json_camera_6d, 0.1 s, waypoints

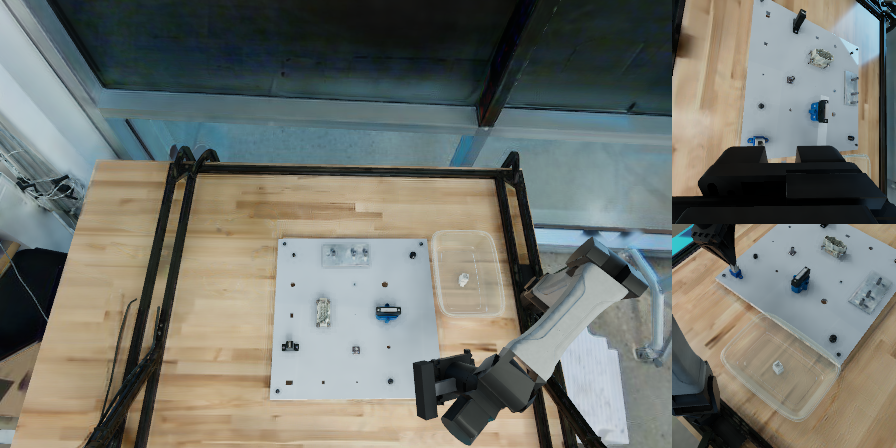R 223 288 889, -42 9 90, -8 -100 6, 7. Camera 1039, 2 -44 -90
{"arm": {"position": [0.223, 0.288, 0.889], "rotation": [-0.904, 0.041, -0.426, -0.075, -0.995, 0.065], "gripper": 0.007}}

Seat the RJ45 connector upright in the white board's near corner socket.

{"arm": {"position": [0.204, 0.305, 0.869], "rotation": [-0.874, -0.002, -0.486, -0.058, -0.992, 0.109], "gripper": 0.000}}
